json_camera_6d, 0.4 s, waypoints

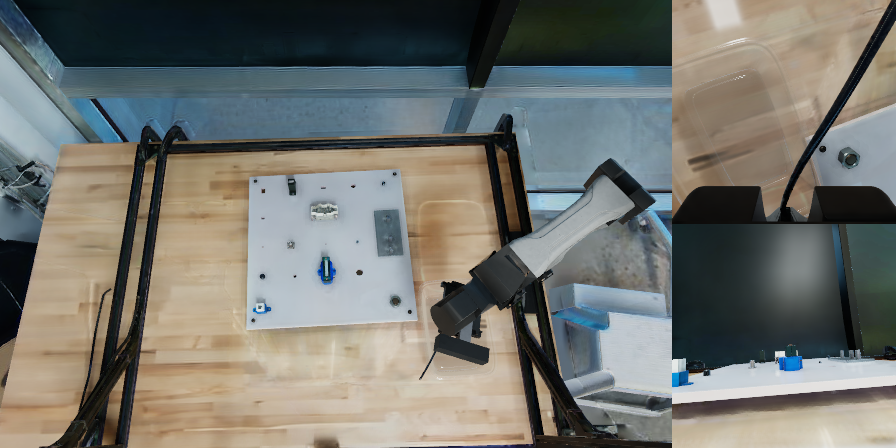R 231 159 980, -17 46 87, -95 -30 -3, 6. Camera 1083, -1 -39 -92
{"arm": {"position": [0.231, 0.159, 0.980], "rotation": [-0.246, 0.838, -0.487, -0.954, -0.299, -0.034], "gripper": 0.006}}

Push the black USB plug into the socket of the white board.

{"arm": {"position": [0.131, 0.073, 0.990], "rotation": [-0.481, 0.529, -0.699, -0.754, -0.656, 0.023], "gripper": 0.000}}
